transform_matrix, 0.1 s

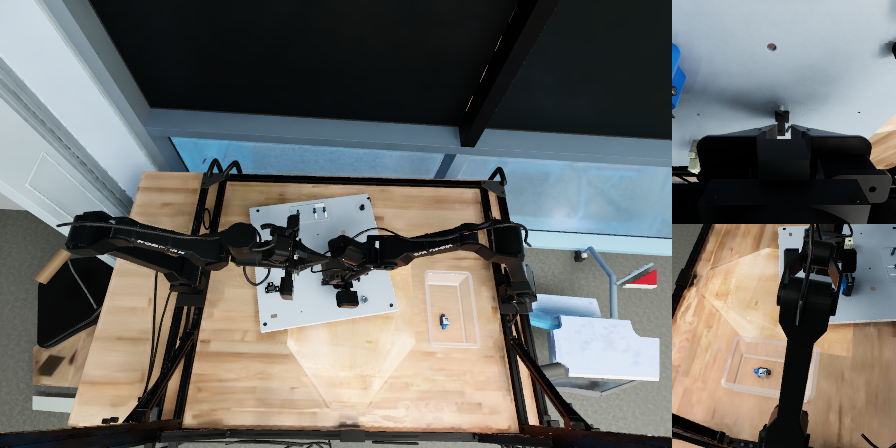R 529 -5 53, 62 12 -78, -17 99 1, 11. Camera 525 308 1057, -2 -44 -90, -100 -3 3
matrix: -0.765 -0.172 0.621 0.529 -0.127 0.985 0.117 -0.005 -0.631 0.011 -0.775 0.053; gripper: 0.011

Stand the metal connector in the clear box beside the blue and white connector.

matrix: -0.769 -0.171 0.615 0.528 -0.129 0.985 0.114 -0.005 -0.626 0.008 -0.780 0.061; gripper: 0.000
